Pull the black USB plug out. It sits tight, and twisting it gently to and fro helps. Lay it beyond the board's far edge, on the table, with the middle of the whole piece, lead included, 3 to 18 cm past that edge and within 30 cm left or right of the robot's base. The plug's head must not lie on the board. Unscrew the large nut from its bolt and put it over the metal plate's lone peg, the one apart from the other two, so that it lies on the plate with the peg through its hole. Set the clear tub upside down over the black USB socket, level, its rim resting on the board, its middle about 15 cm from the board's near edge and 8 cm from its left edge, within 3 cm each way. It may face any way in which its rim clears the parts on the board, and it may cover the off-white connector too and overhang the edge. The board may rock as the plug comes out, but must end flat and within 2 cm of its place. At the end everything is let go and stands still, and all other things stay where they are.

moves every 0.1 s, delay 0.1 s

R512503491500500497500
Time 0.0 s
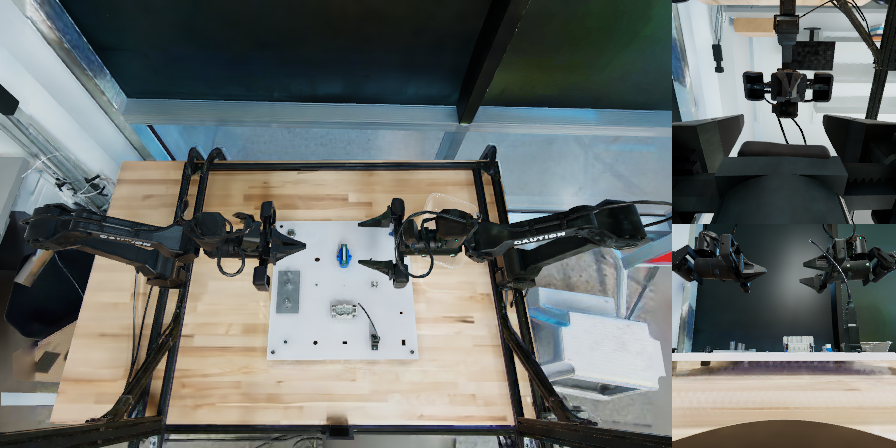C566 R508687322400506500500501400080

R524506482499499494500
R530509479499499493500
R524515479499499494492
R518519476500499494492
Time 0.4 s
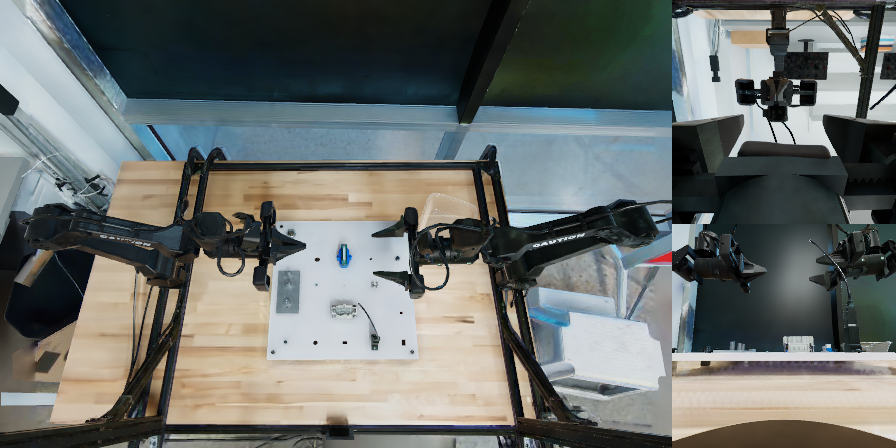C566 R517690315401513498502500400079

R514520478500500495495
R510522479500500496493
R506528478500500495494
R504529477500500495500
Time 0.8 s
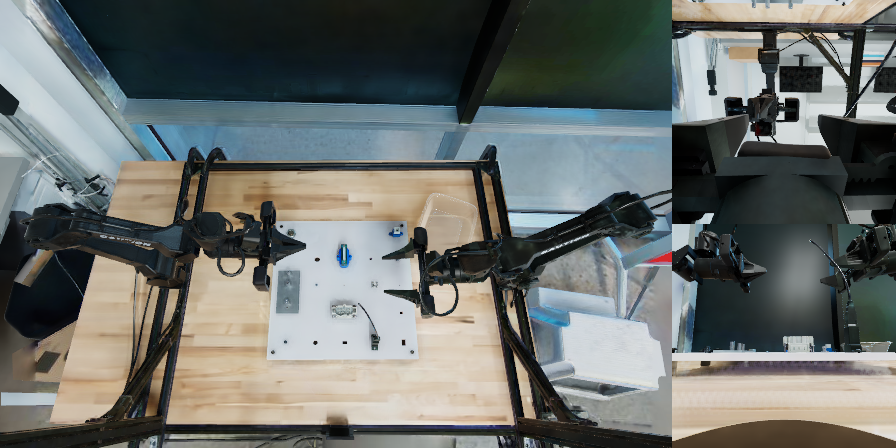C566 R522698306402520498502501400068

R503518486
R503518486500500498494
R503523481500500497494
R504529476500500495500
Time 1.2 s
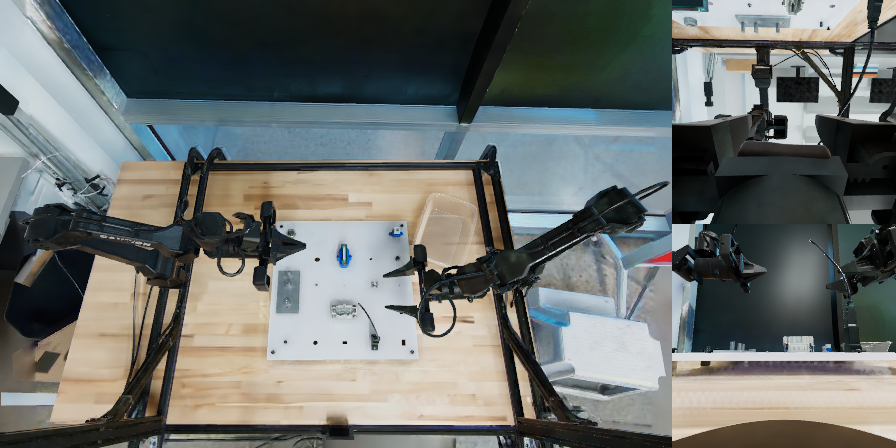C566 R523707299403525498503501400063

R502518486
R502519486500500497494
R503524481500500497494
R504527478500499496500
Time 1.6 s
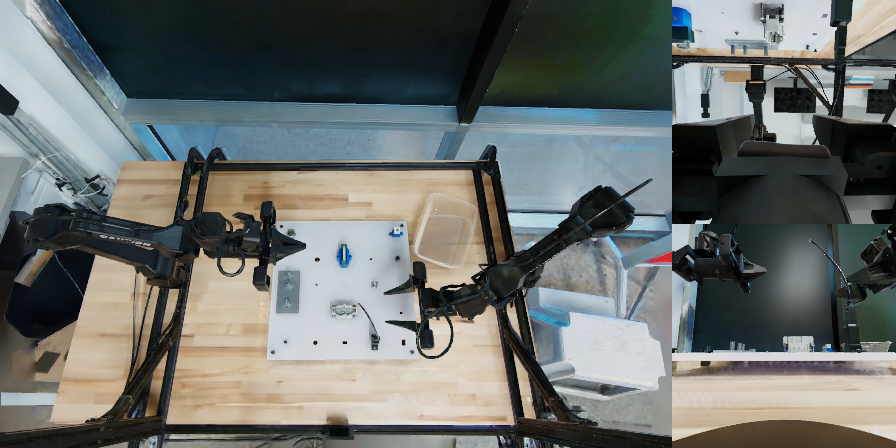C566 R524716292405530498503501400057

R503518486
R502514490500500498494
R502515490500501498494
R502513489500500498500
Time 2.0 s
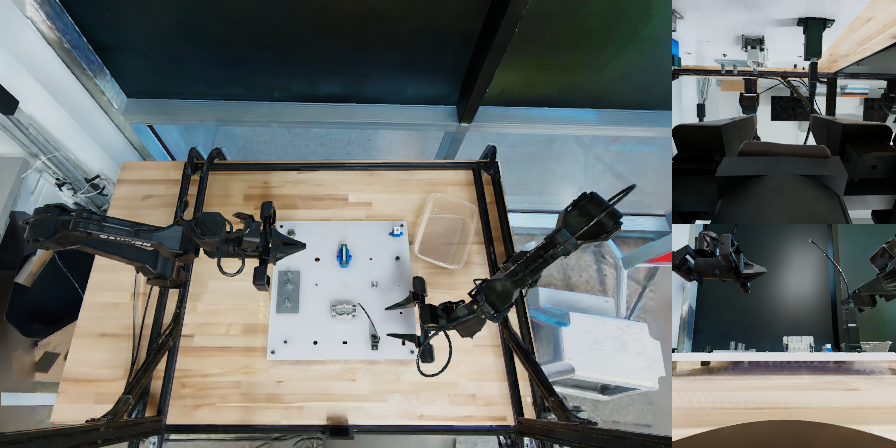C566 R525724286406533497503502400052

R501511491
R501508492499500499500
R501507494
R501505495500500499500
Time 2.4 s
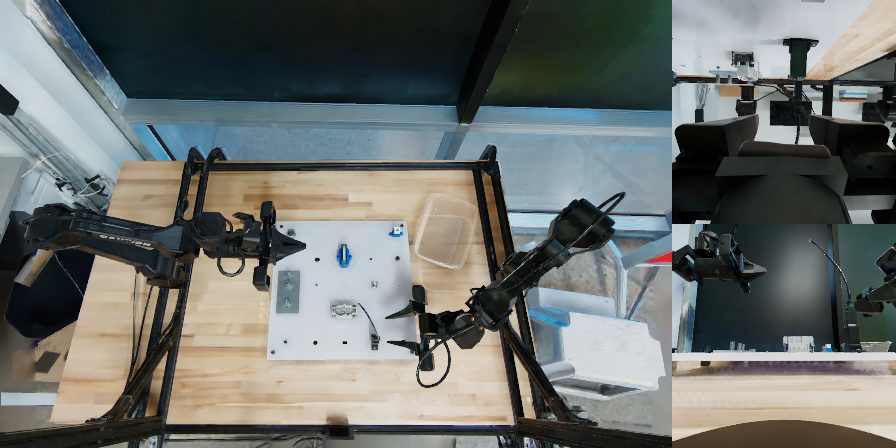C566 R526728283406535497503501400050

R501505496
R501504496
R501505496500500499500
R501504496
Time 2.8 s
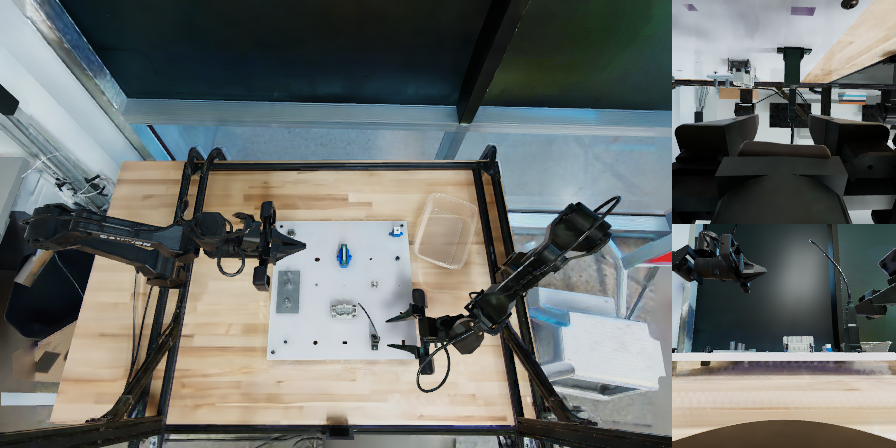C566 R526730281407536498503502400050

R500503497
R500501500
hold
hold
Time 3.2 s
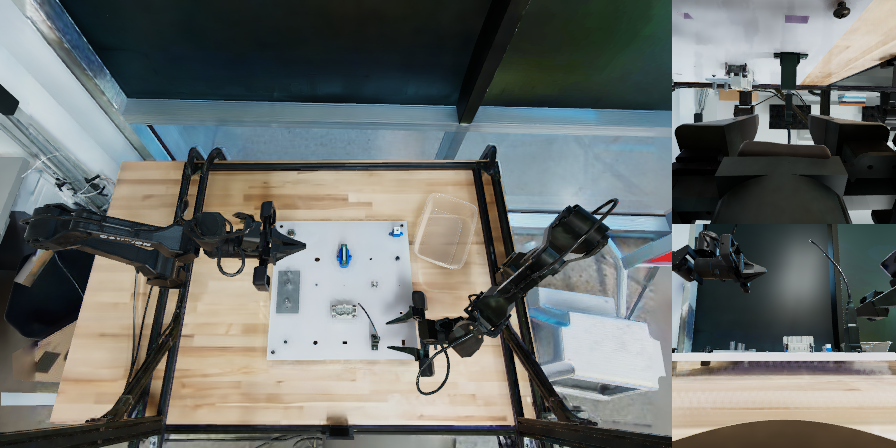C566 R526731280407536498503502400050

hold
hold
R494502499500500500488
R490505499500500499488
R489505500500500499493
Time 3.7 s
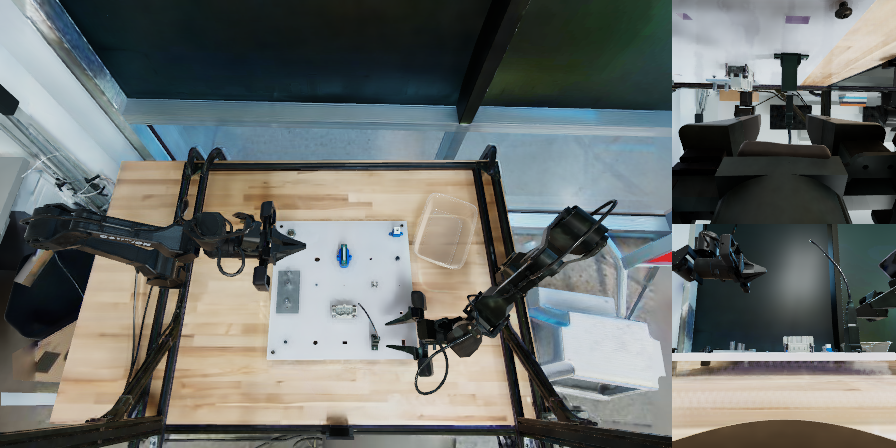C566 R525732280407537498503501400042

R493503500
R494502500500500500488
R495503500500500500488
R494503500500500500493
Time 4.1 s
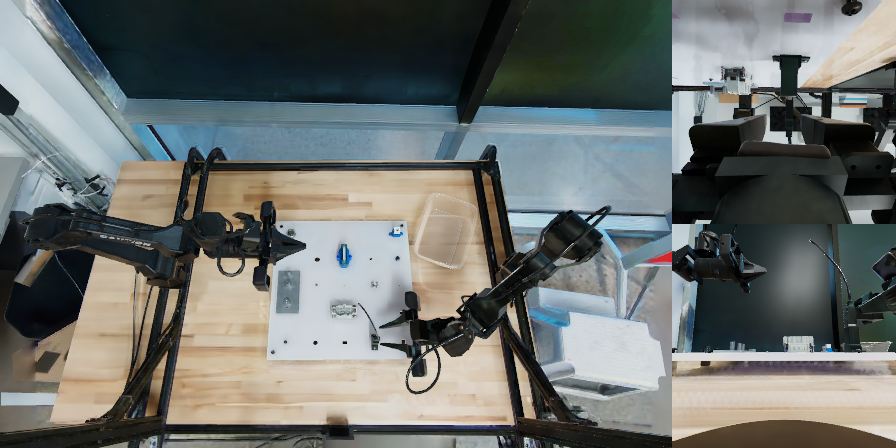C566 R522733280407537498503501400031

R494503500
R494502500
R494503500
R497502500
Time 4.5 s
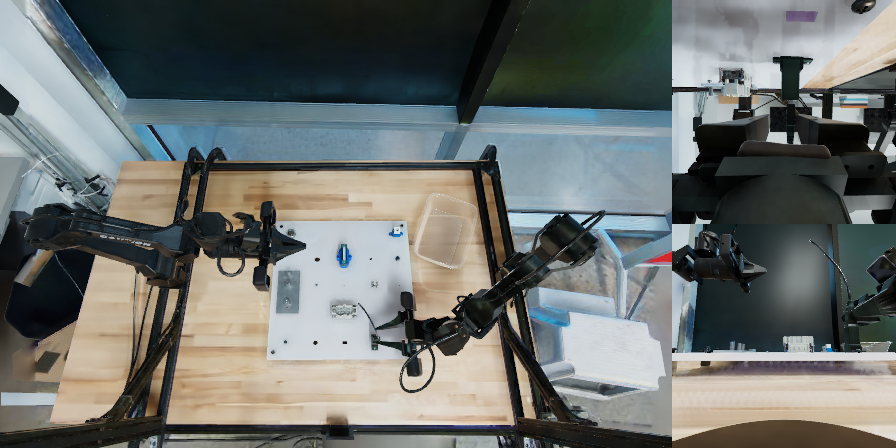C566 R520734280407537498503501400027

R499501499500500500473
R500500500500500500473
R500500500500500500485
R500501502501501500493
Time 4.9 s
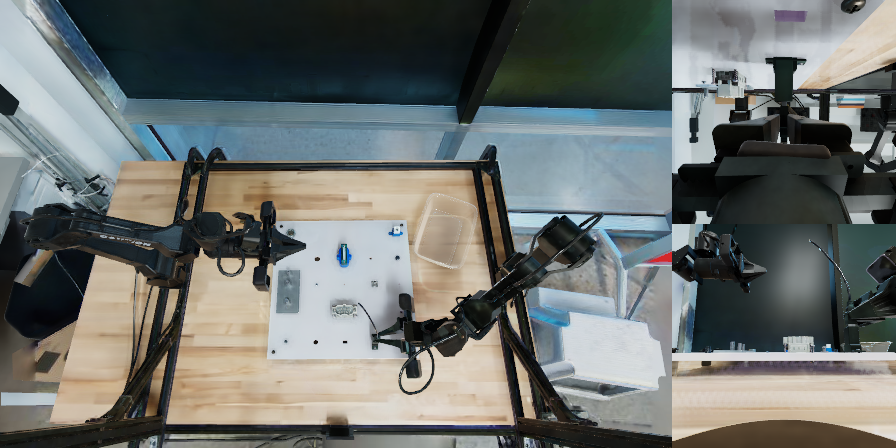C566 R520735279407537496504500400007

R499501502500501500494
R499500502500501501494
hold
hold
hold
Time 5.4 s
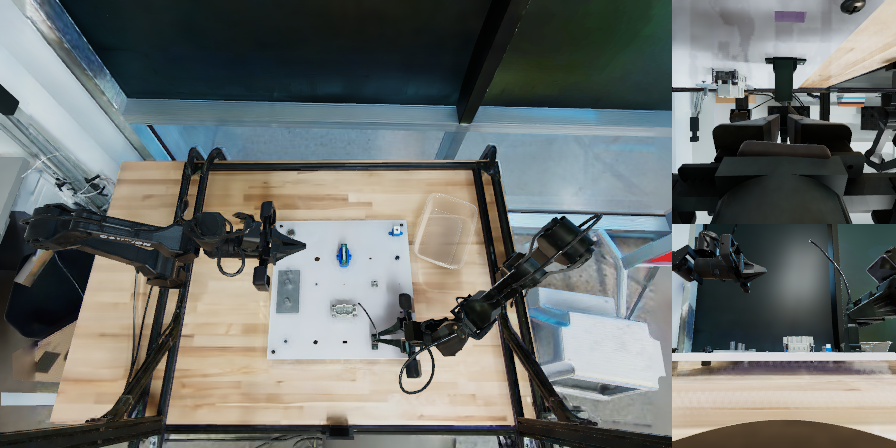C566 R519735279407537496504500400007

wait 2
R500499499500496500494
R500499498500492499494
R500499499501502500494
R500498498500514500494
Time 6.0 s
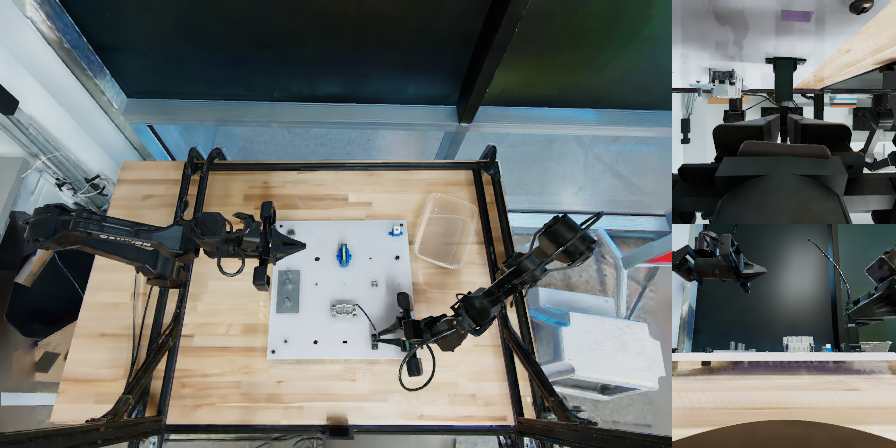C566 R519735279408537492508500400007

R500497498500505500494
R500496495499488500494
R500497497501495501494
R500496498500511501494
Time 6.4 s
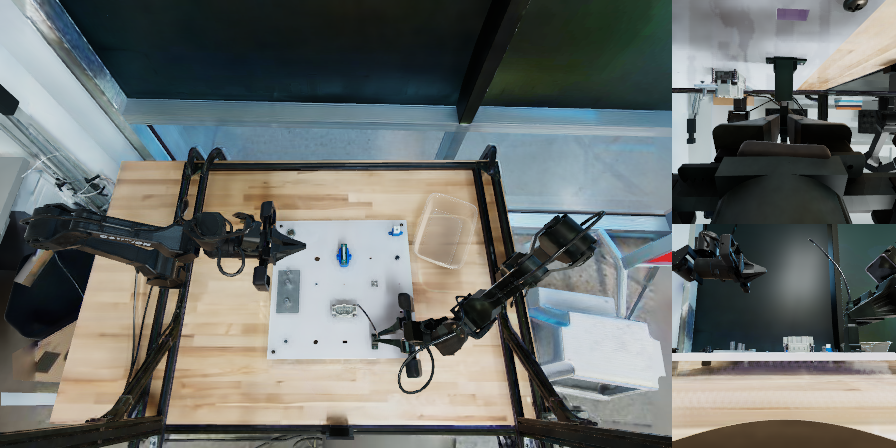C566 R519734279408538495506501400007

R500495498499504501494
R500495496499488501494
R499495497500495501494
R499495499499511501494
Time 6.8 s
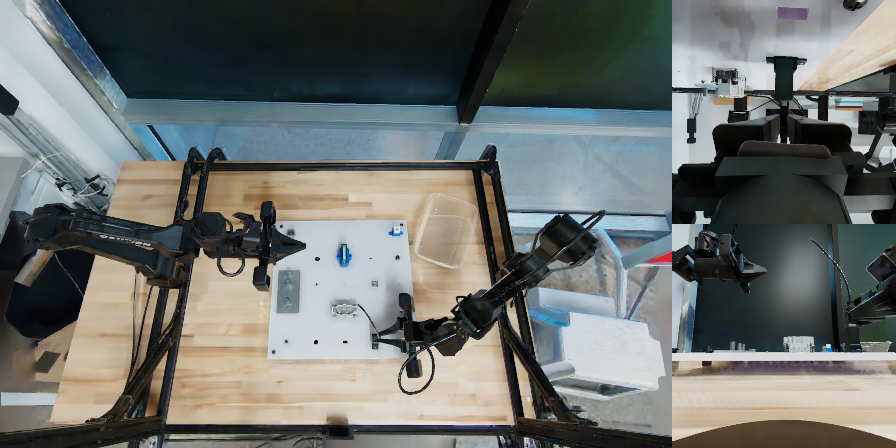C566 R520734279408539495506502400007

R499494497499503501494
R499494497499488501494
R499493498500495501494
R499492498499509502494
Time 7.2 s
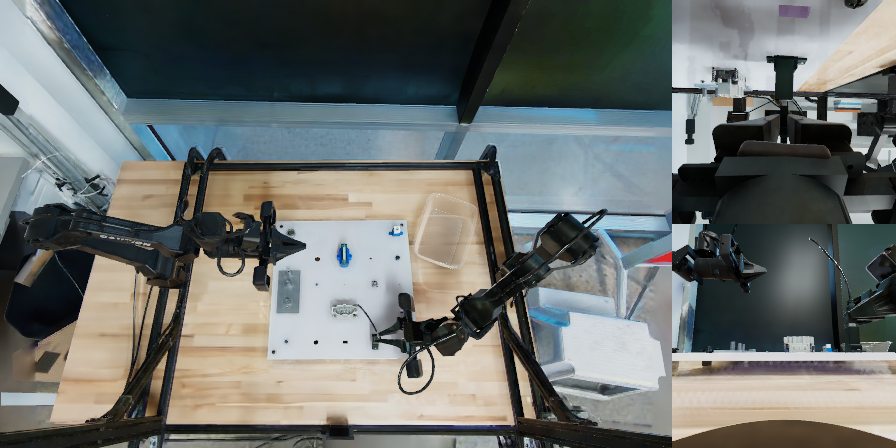C566 R520734279408540495507502400007

R499489498499507502494
R498488497499497502494
R498490498499496502494
R499492498
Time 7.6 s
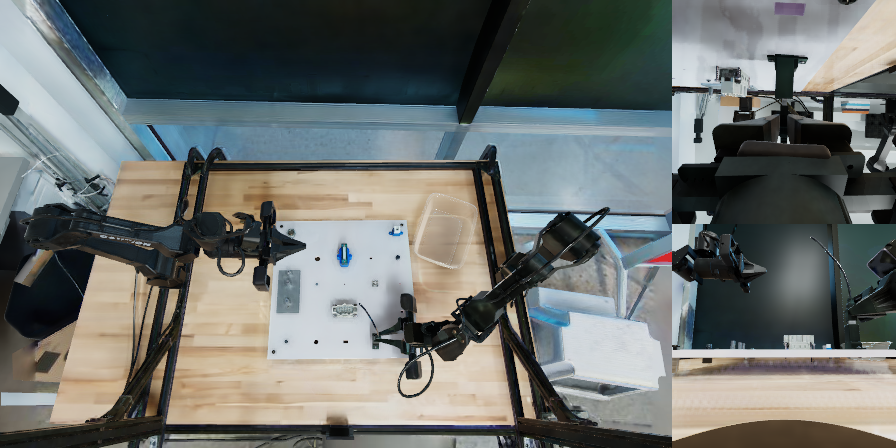C566 R520733279408540499502503400007

R499494497
R498494497
R498494497
R498493497
R499495498
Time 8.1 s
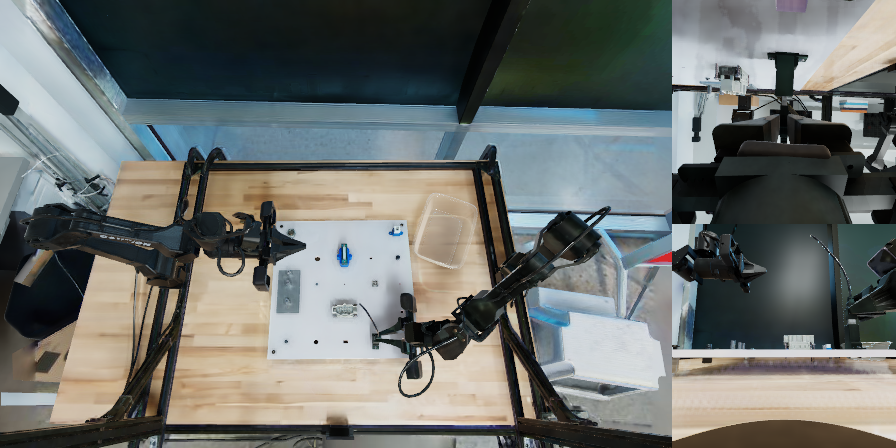C566 R520732279408539499502503400007

R499497498
R499499499
hold
R502506502
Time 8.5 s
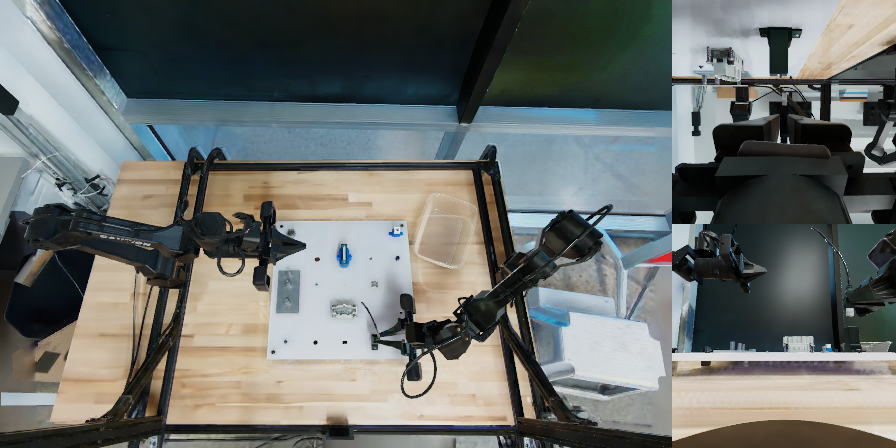C566 R519729278407535498503500400007

R502504501
R501502501
hold
hold
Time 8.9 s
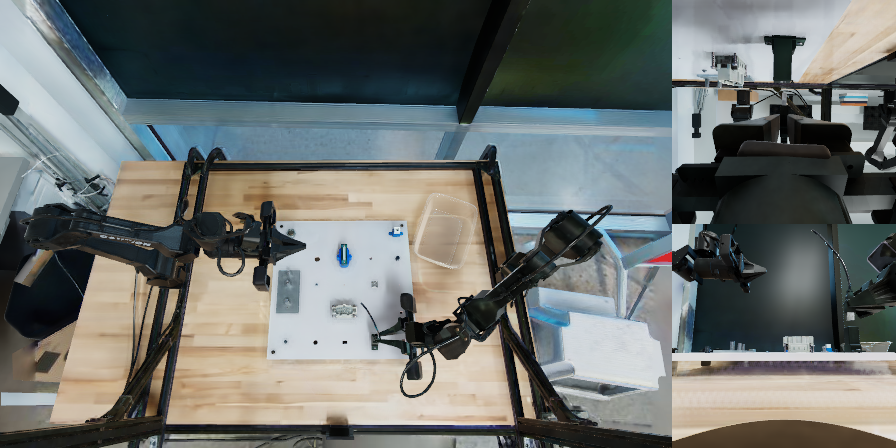C566 R519730279407537498503501400007

hold
R499496514500500499508
R498492529500500497500
R498491534500500497500
R499496533500500497500
R499502535
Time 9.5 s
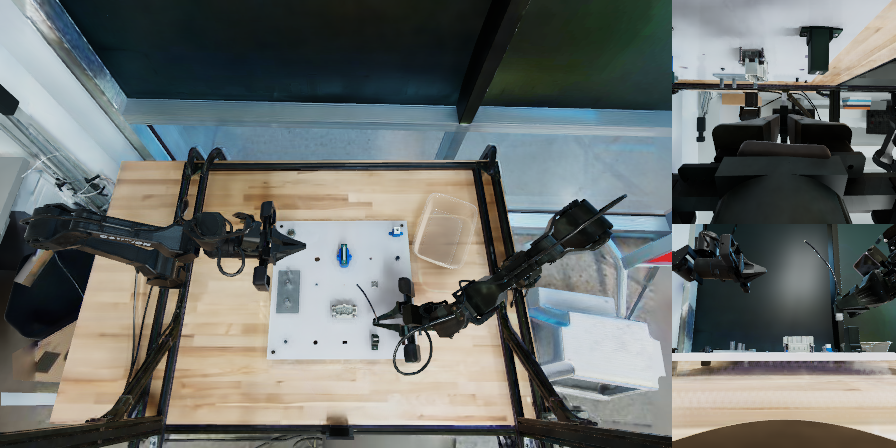C566 R519727289408540498502501400007

R498505536500500498500
R497504535500500497500
R497504536499500497500
R498504535500500497500
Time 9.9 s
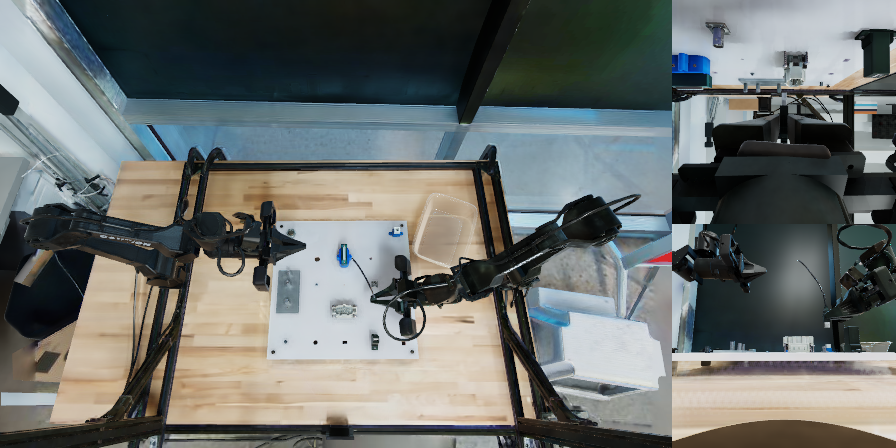C566 R518729303410543499502500400007

R496504534500500497500
R494503535500500497500
R493503535500500497500
R492503534500500496500
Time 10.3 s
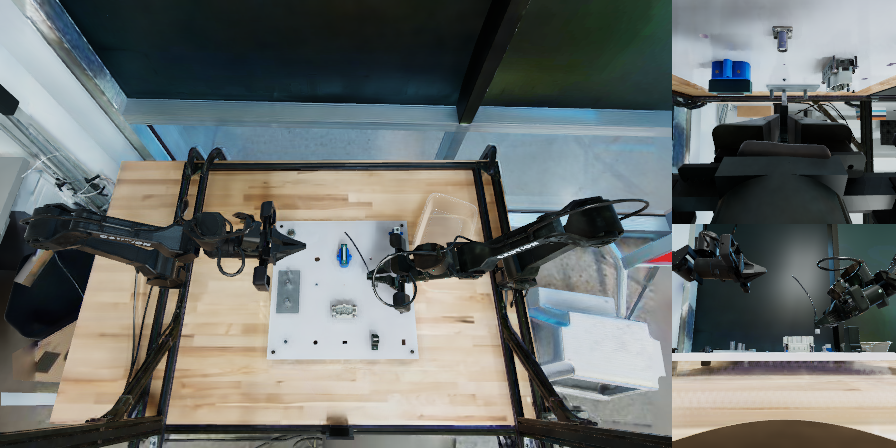C566 R516730318412547499501499400007

R489502534500501496500
R489502534500501496500
R488501533500501496500
R486500533500501496500
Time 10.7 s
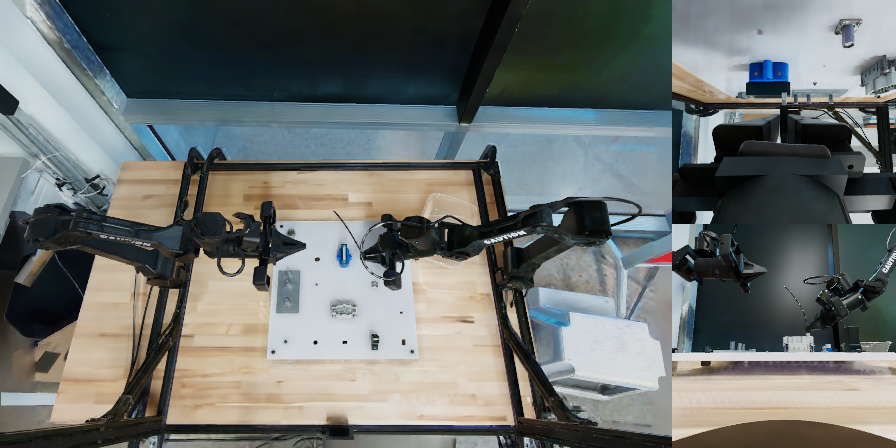C566 R512731331414552500499499400007

R486500534500502496500
R485501533499501496500
R484500534500501496500
R485501533500501496500
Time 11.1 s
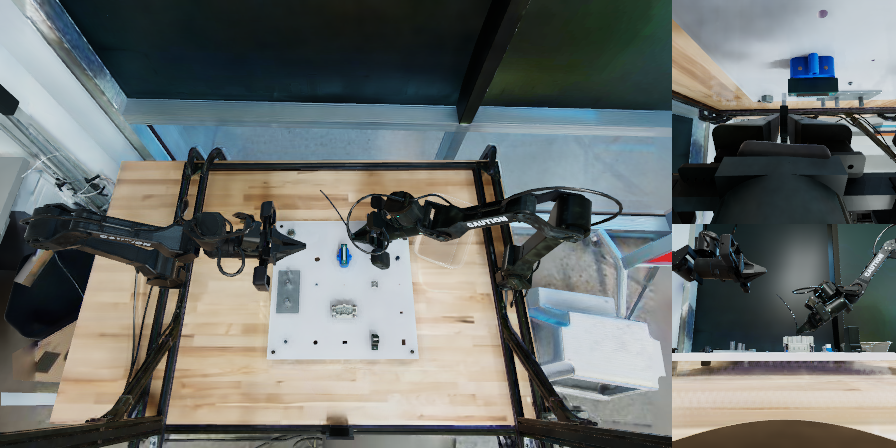C566 R506731345418556501497498400007

R482503530500501496500
R479505530500501495500
R480505527500500495500
R478506525500499495500
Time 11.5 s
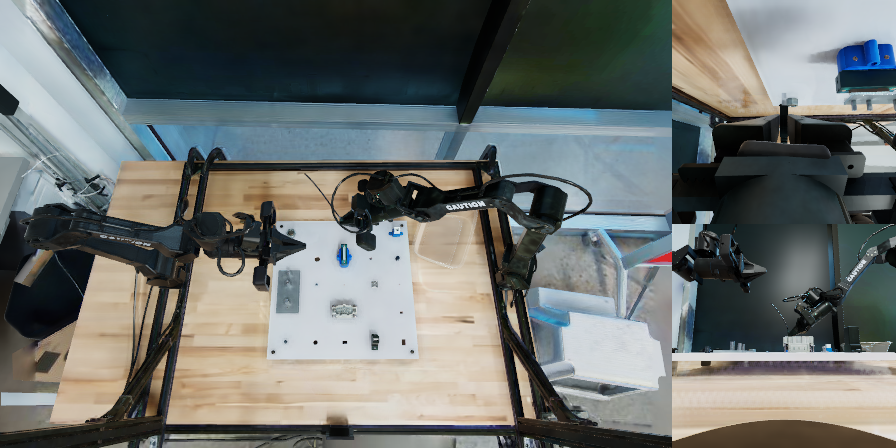C566 R498733357421562502496498400007

R475508523499498495500
R475508522500498495500
R474509521500498495500
R472510520500498495500
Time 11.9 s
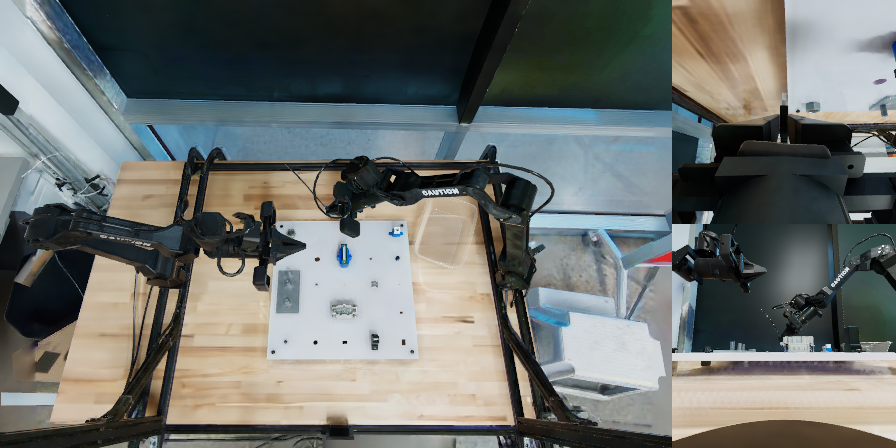C566 R489737366426567500498498400007

R471510519500498495500
R470512516500499496500
R469515512500499496500
R473514509500499497500
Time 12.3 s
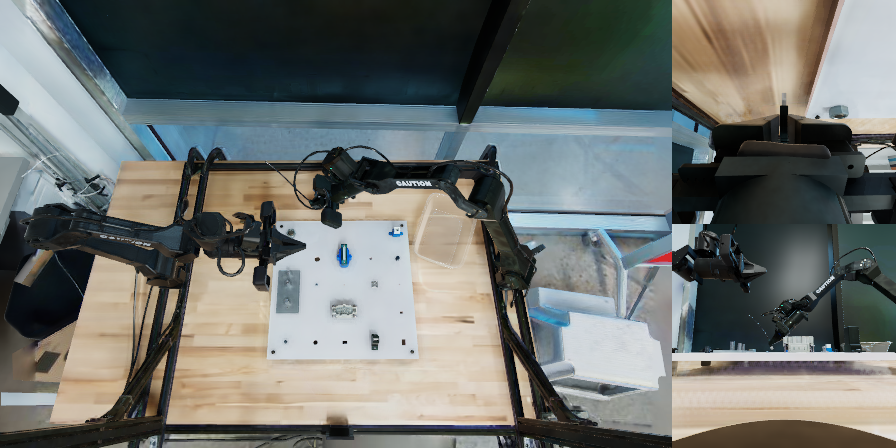C566 R477742373430572498500498400007

R473515505
R473516501
R476517500
R486509500
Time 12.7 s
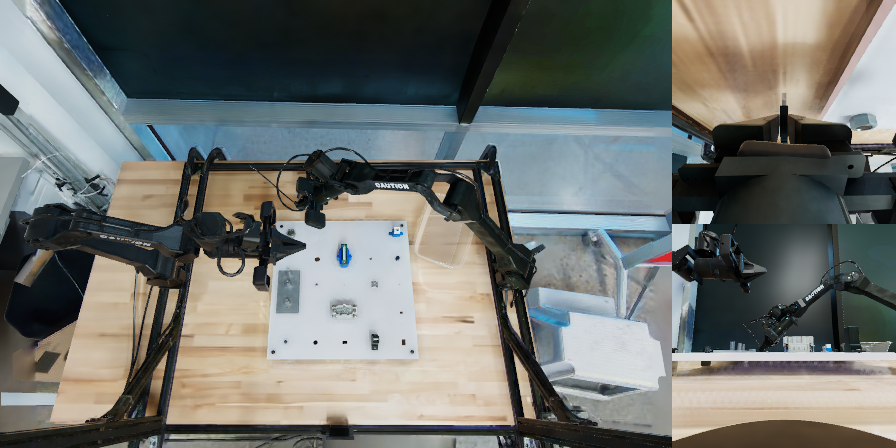C566 R466749375432573498501498400007

R489507500
R489508501
R492506500
R494508500
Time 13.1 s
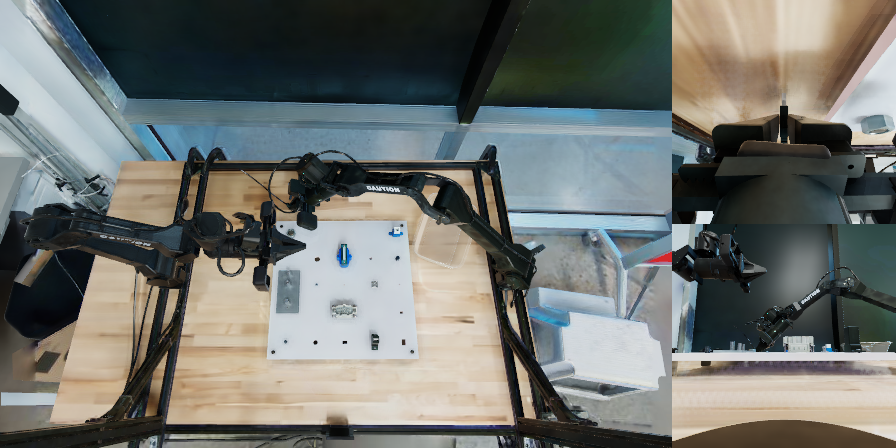C566 R461751375431572498501498400008

R494510499
R494511499
R496509499
R497509500
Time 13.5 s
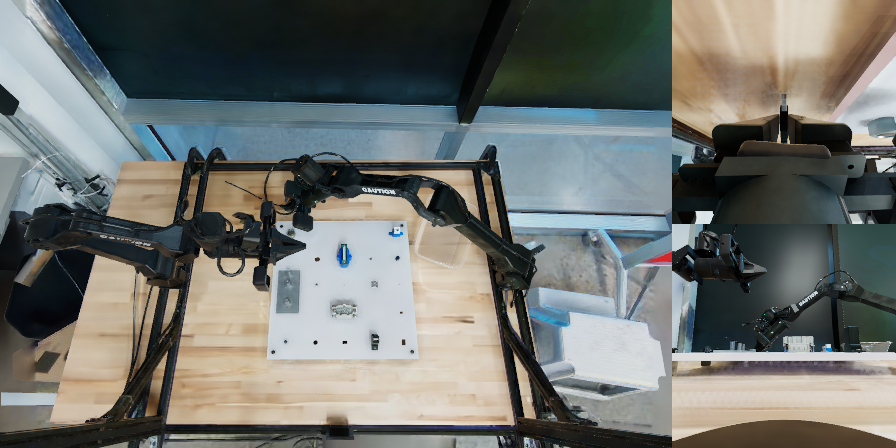C566 R458752375431572498501499400008

R497509500
R496508499
R497509499
R498506499
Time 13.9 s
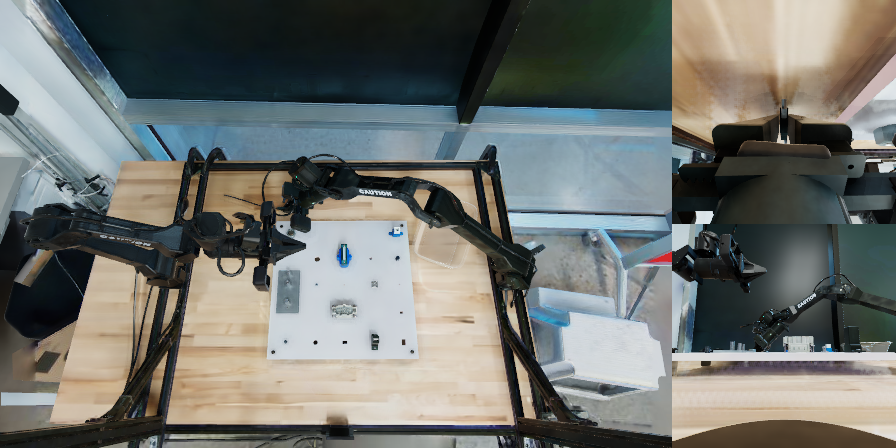C566 R457755375431572498501498400008

R500505499
R501504500
R502504500
R502504499
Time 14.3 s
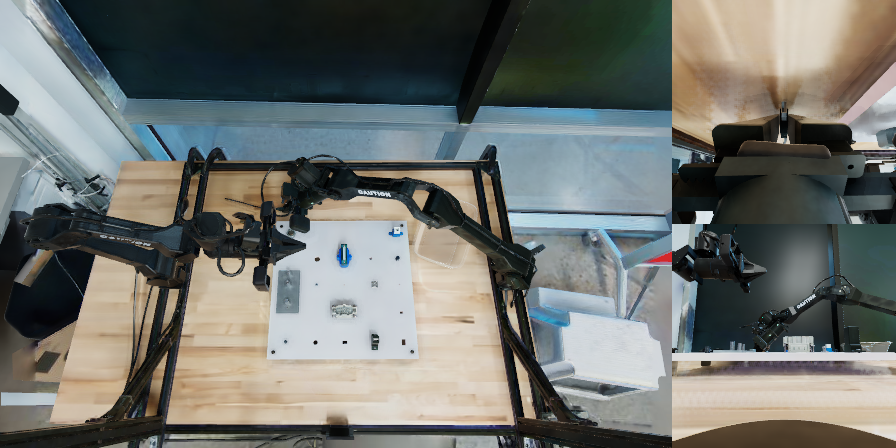C566 R456755375431572498501498400007

R502505499
R501503500
R501503499
R501503500
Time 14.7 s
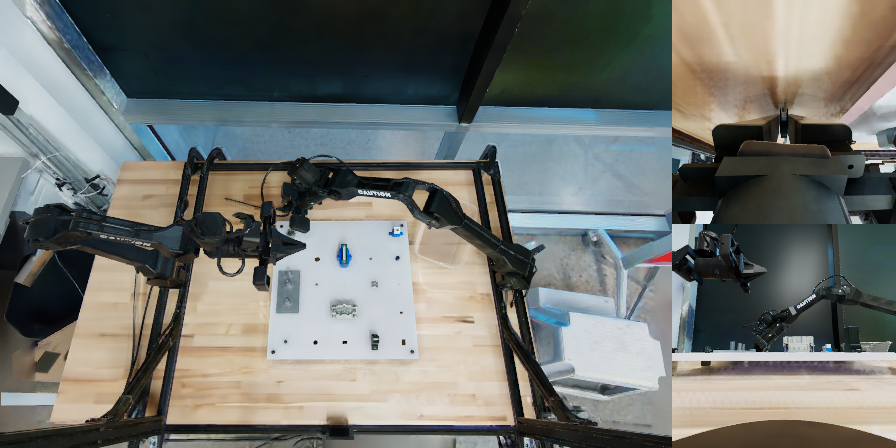C566 R456755375431572498501499400007

R501501499499500499514
R501498500499500499510
R503494500500500500520
R504491501500500500514
